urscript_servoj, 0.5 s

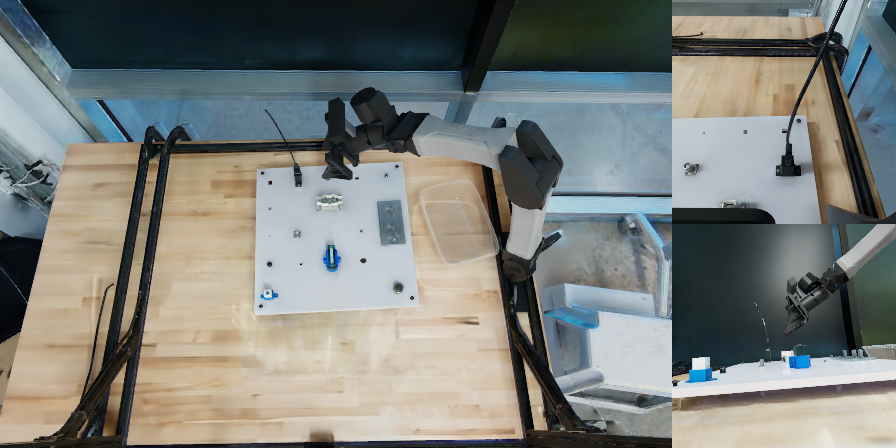R joints -36 107 79 -8 -30 -21, 447 -238 130, 85 -1 -52, 0 -100 1, 74. Camera 423 319 1069, 0 -39 -92, -100 1 -1
servoj([-0.6293, 1.8713, 1.3743, -0.1454, -0.5184, -0.3674])
rq_move(1)

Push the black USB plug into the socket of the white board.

servoj([-0.6329, 1.8777, 1.3814, -0.1594, -0.5286, -0.3813])
